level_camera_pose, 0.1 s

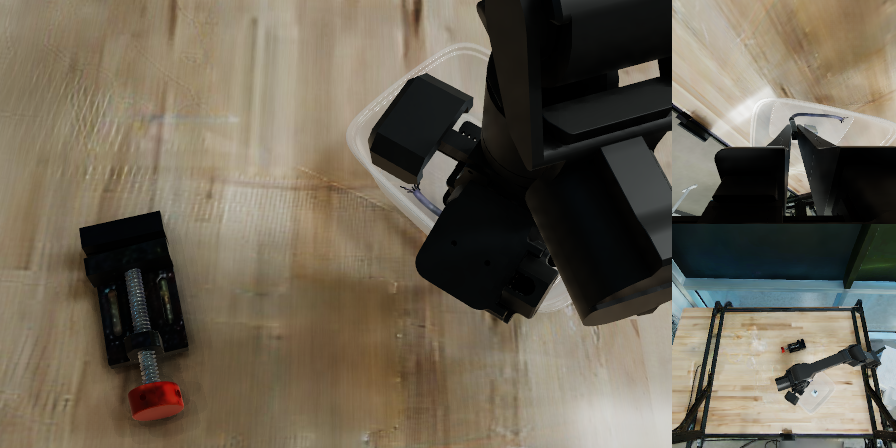R 124 467 246, 14 98 11, -81 4 58, 5. Camera 556, 1 88 47, 100 -1 0
R531617311514598511419504558005

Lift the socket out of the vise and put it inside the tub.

R531621312513598513419503558000
